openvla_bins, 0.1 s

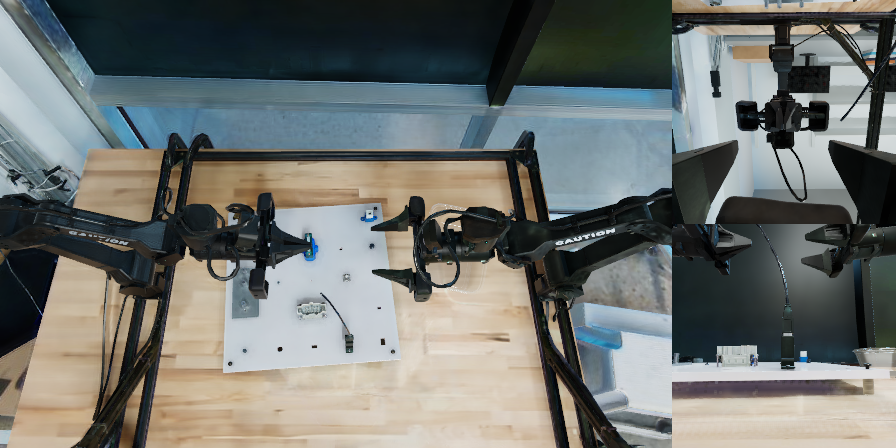R 76 48 829, -100 4 9, 0 90 -43, 80. Camera 1036, 0 -42 -91

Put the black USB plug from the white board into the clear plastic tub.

128 139 133 129 133 123 255
